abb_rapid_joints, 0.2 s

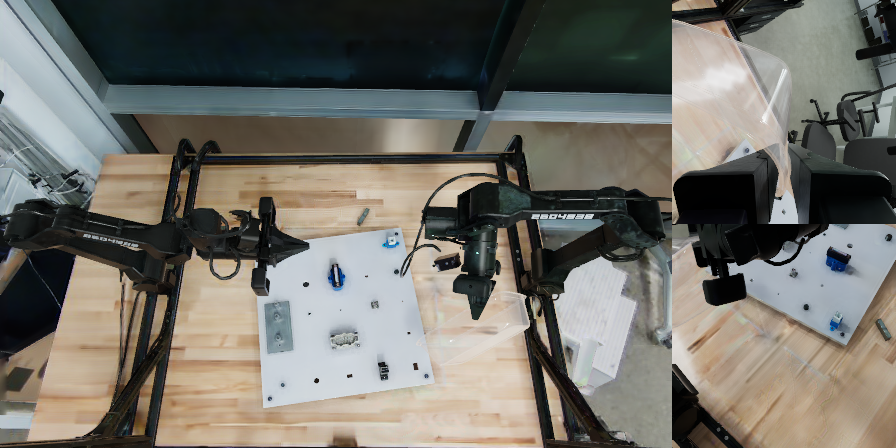R joints -6 79 66 -85 -56 15, 213 121 230, 1 83 -56, 43 50 75, 5. Camera 465 308 1047, 2 -41 -91, -100 -1 -2
MoveAbsJ [-6.1,79.4,66.1,-84.7,-55.5,15.3], vmax, fine, tool0;
g_MoveTo 5.2;

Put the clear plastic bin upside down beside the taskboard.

MoveAbsJ [-2.7,86.0,66.1,-85.2,-59.6,17.3], vmax, fine, tool0;
g_MoveTo 0.0;
